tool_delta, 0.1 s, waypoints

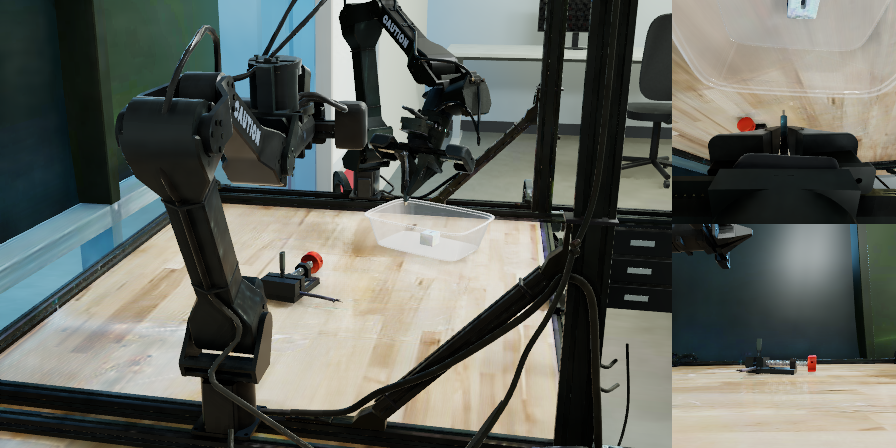R 126 371 1388, -37 76 -54, 84 2 -54, 6. Camera 489, 0 30 95, 100 0 0

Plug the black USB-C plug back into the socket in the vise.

R466487524497500498494
